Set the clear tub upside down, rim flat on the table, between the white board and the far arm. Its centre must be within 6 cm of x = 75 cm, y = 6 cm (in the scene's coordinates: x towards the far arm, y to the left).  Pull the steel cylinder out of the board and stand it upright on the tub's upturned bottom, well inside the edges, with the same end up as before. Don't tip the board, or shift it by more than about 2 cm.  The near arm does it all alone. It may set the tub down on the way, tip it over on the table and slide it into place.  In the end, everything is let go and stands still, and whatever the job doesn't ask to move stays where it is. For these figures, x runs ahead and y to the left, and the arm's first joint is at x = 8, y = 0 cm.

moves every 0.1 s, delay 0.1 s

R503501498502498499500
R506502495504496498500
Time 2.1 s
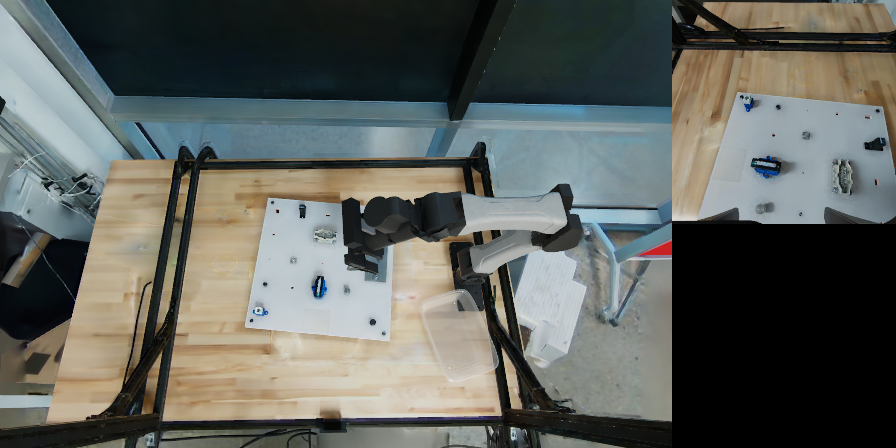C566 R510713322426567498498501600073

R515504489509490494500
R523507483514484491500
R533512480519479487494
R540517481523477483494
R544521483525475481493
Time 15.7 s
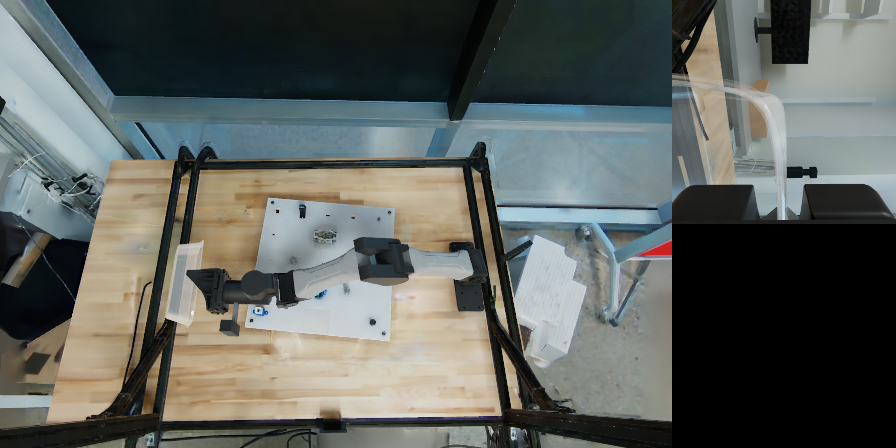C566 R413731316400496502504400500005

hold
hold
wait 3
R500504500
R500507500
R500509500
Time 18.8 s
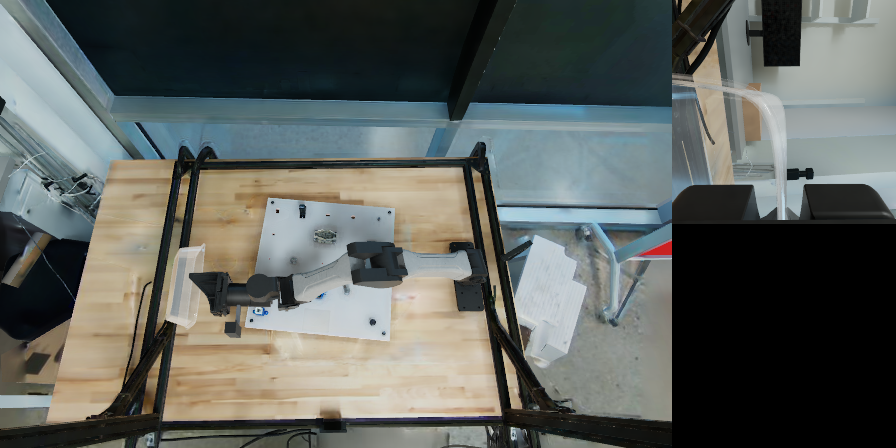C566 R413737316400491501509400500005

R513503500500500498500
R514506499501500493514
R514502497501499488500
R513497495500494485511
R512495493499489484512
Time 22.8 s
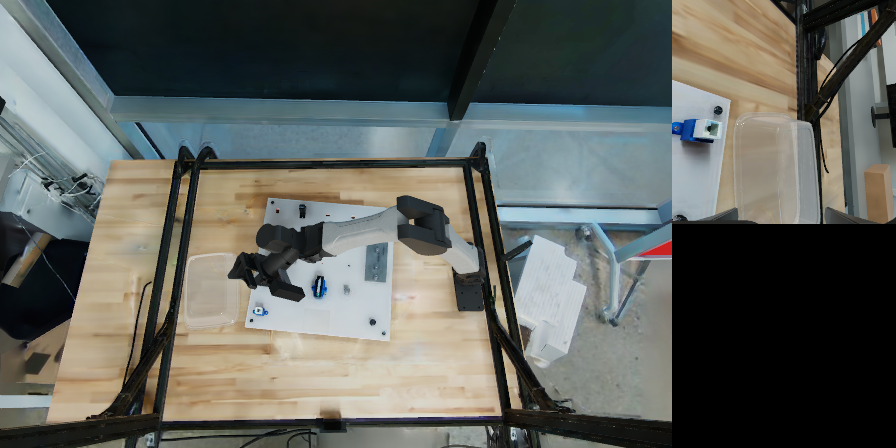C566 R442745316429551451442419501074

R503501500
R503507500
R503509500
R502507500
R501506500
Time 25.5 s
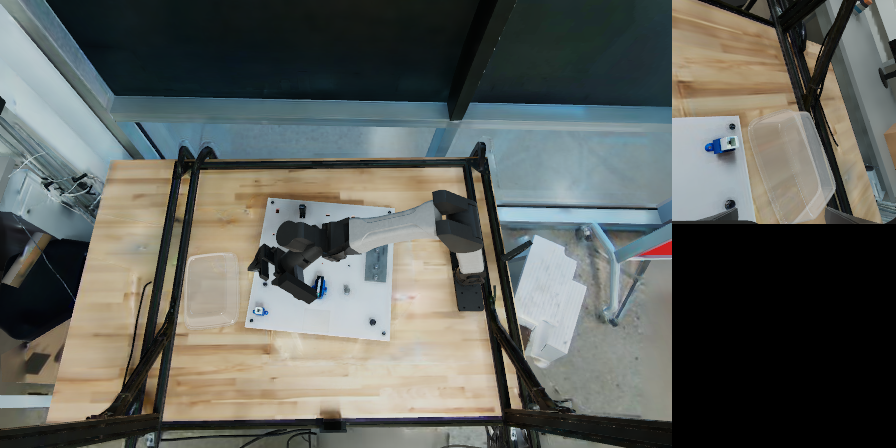C566 R461738315427555461432435535074

R542494497474532491493
R538487496473532496493
R536481496473532499500
R536478495472532502490
R537479495472532504500
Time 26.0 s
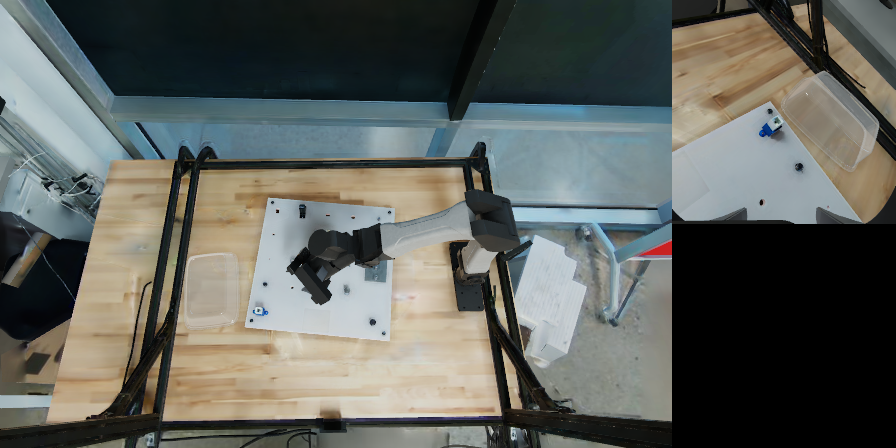C566 R481742314424558472444462574059

R542483494472532505490
R544487494473532505495
R547494495474530507488
R547501496475529508500
R547509498479524509494
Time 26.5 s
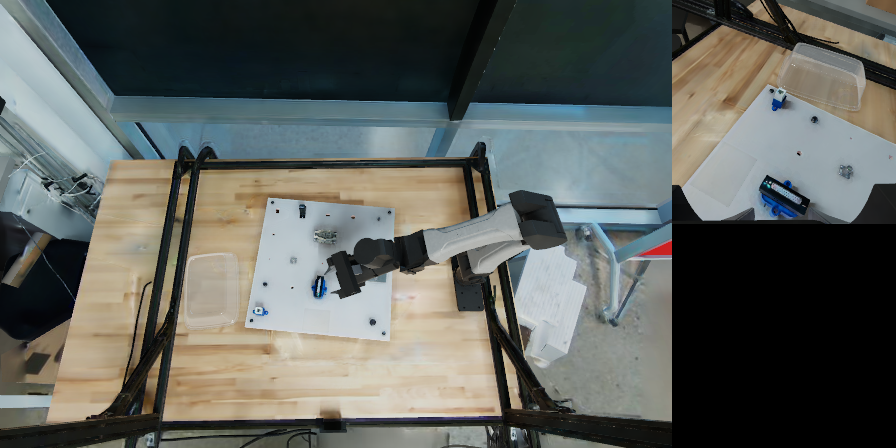C566 R504745312417553485474486596037

R544512499483520509500
R529505499487515509500
R516498500490511509500
R501489499493507509500
R496487499495505509500
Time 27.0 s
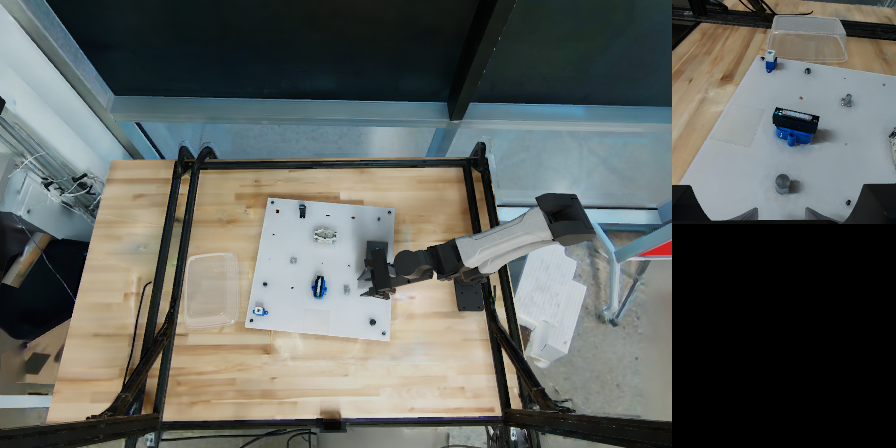C566 R520753312414550493490498599040

R494487498496503508500
R494488497497502507500
R494488497497502506500
R494488497497502506500
R495490498498501505500
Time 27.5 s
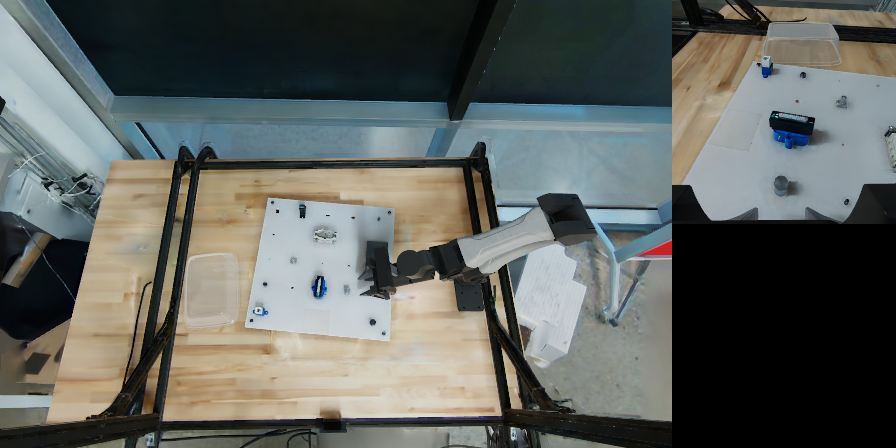C566 R519752312412547493492499600040

R497493499499501504500
R499497499
hold
hold
hold
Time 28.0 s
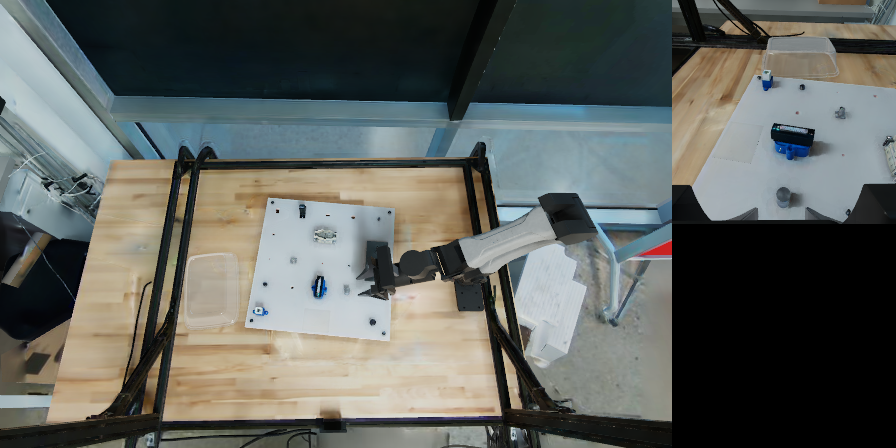C566 R518750311410543494493500600040

R501502501
hold
R493505500
R485509499
R478519499500500499494
R473523498500499500494
R474517499499499503494
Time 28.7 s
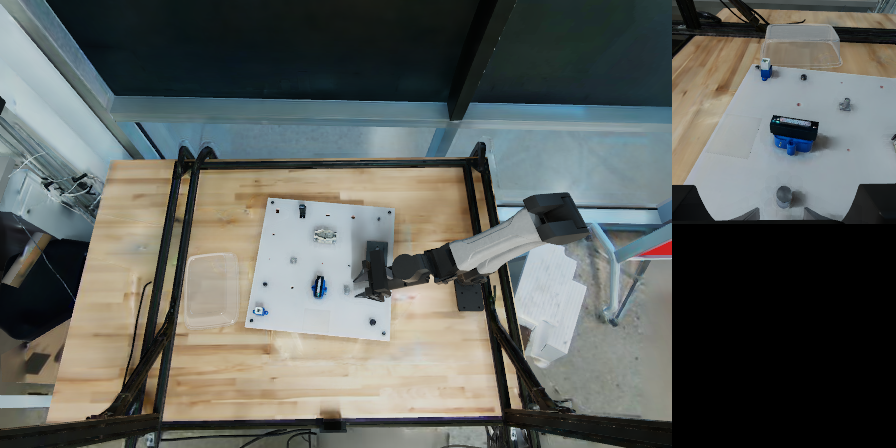C566 R515758311413549495493499600030

R477511498498499506500
R482499498498498507500
R488495497499498506500
R493496499499498503500
R496499499
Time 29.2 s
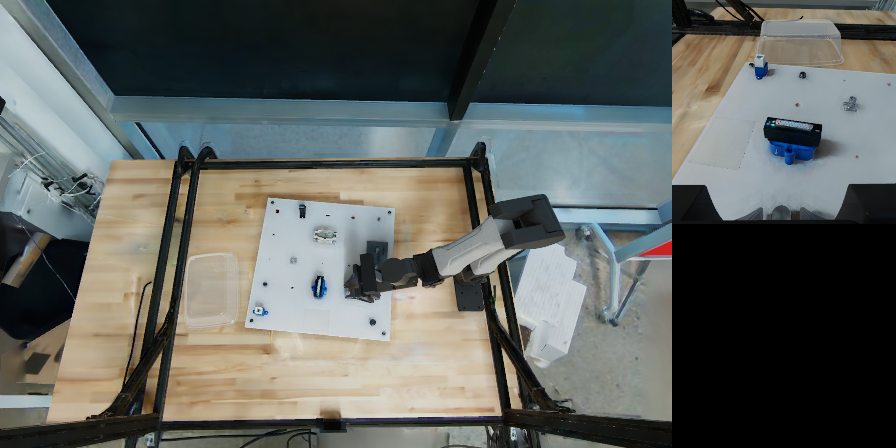C566 R509760311410544495495500600031

R498502500
R499503500
R499503500
R500502499
hold
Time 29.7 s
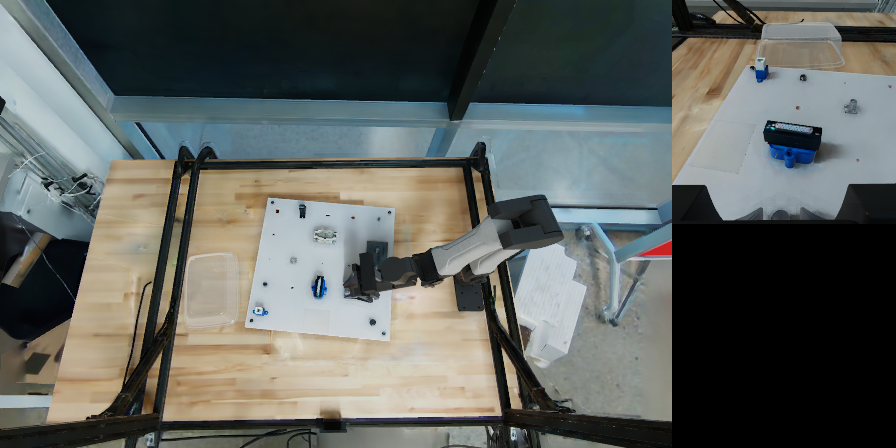C566 R509761311411544494494501600031

hold
hold
hold
R499499501501500501468
R499499500501500501468
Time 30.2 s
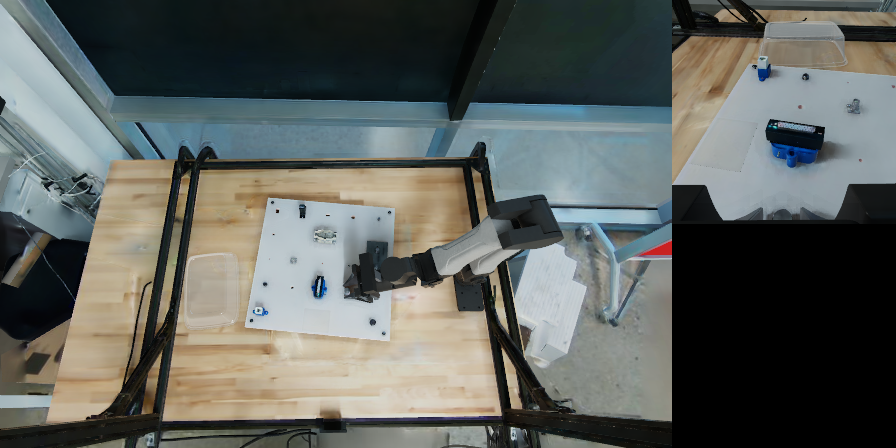C566 R509761311411544493493500600016

R499500500500500500482
R500500500500500500487
R500500500500500500487
R500500500500501500487
R500495500
R501491500500500499490
R501484500
R501477500
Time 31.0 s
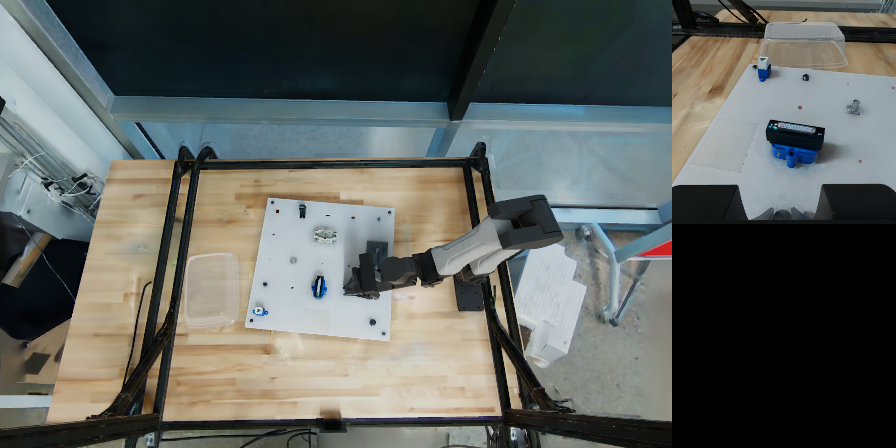C566 R509760311411544493492500600013

R501473500
R500471500
R500466500
R499460500
R487450500
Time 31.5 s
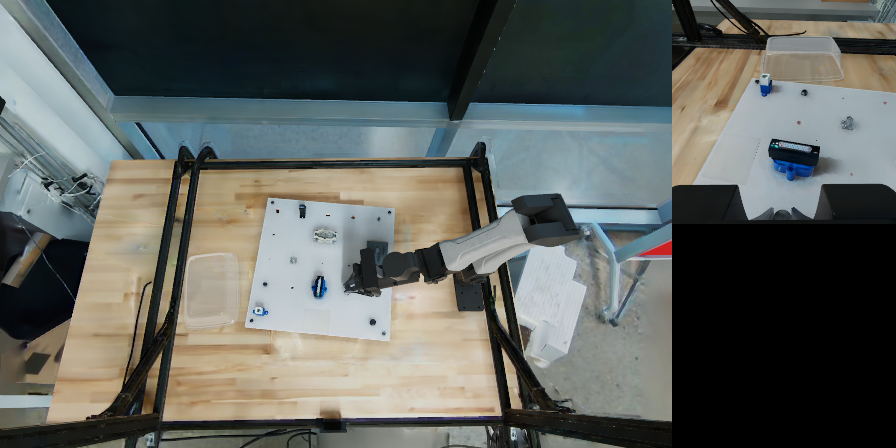C566 R509749311410543493492500600013

R476446500
R454457502
R439473503501500497490
R431495503501499495490
R429503502501499495490
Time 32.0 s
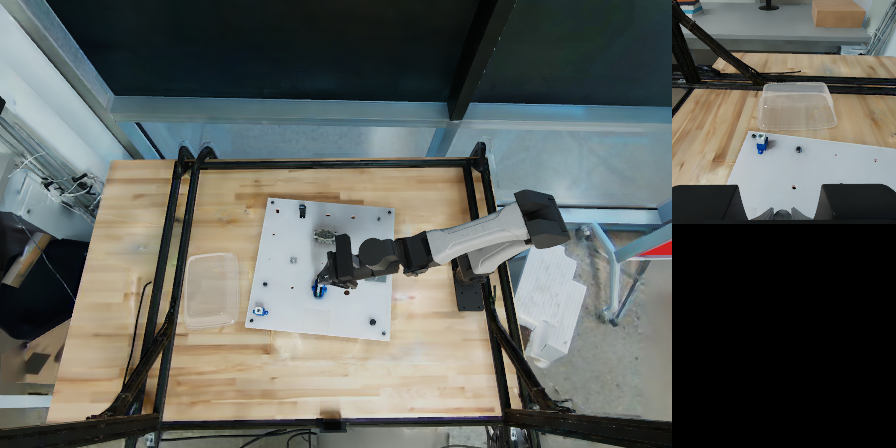C566 R487733312409542495495500600013

R425499501500498497490
R421491500
R422488500
R424490500
R428495500
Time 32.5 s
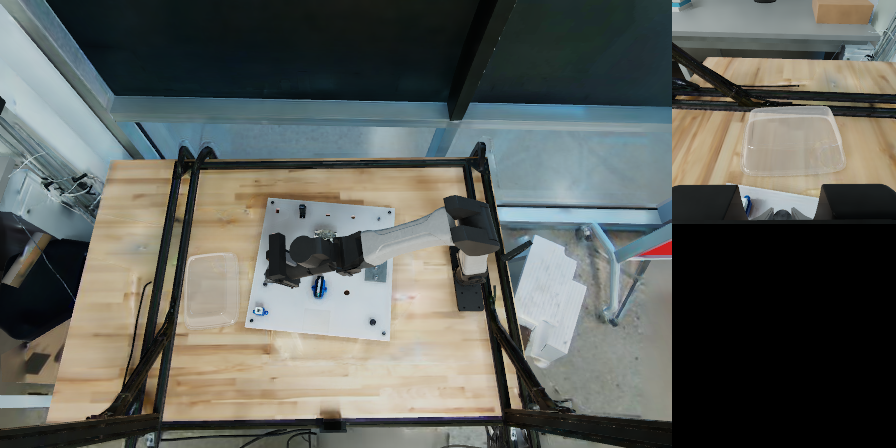C566 R453733313410542495494500600013

R432500501
R439509501500499496490
R445515501500499495490
R458521500501499494490
R467525500501499494490
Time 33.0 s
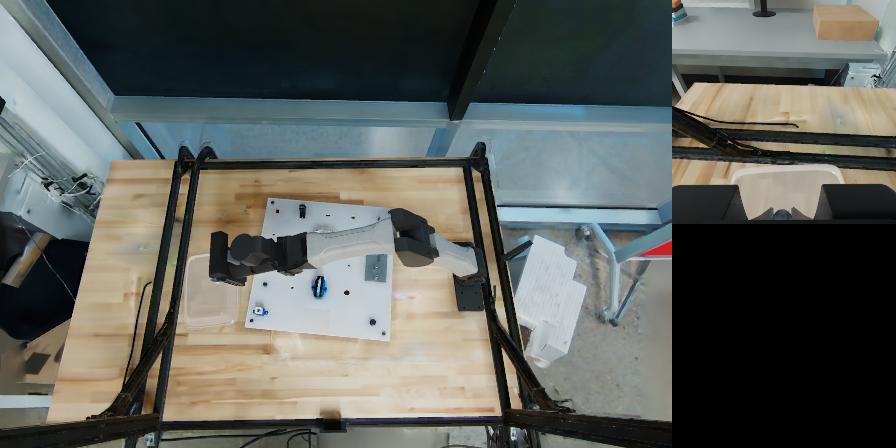C566 R423735314408539494494500600013

R480523500501499494490
R486517500500499494490
R496510501500499495490
R501503501500499496490
R505501501500500496490
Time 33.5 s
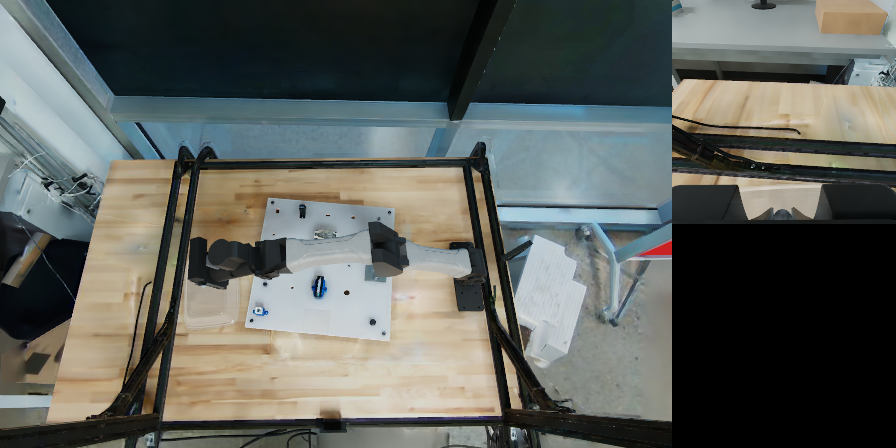C566 R416742314410543494493500600013

R504499501
R502497500
R502497500
R501498500
R501502500
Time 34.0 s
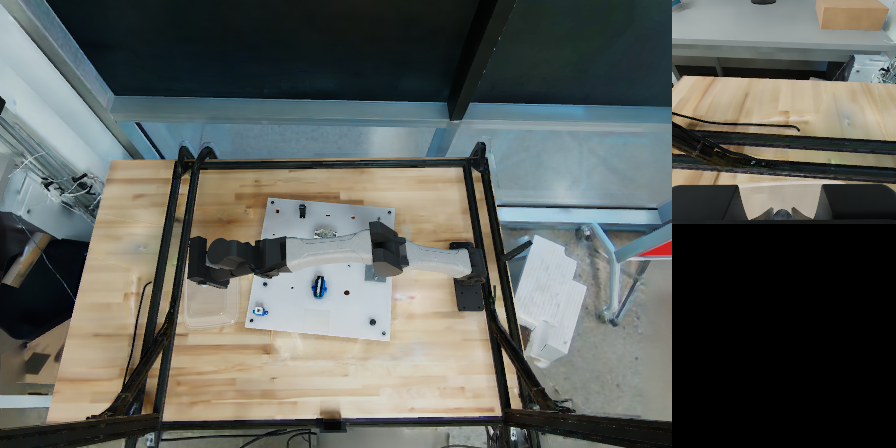C566 R417741314410544494493500600013

R501502500
hold
R500502500
R500502500
hold
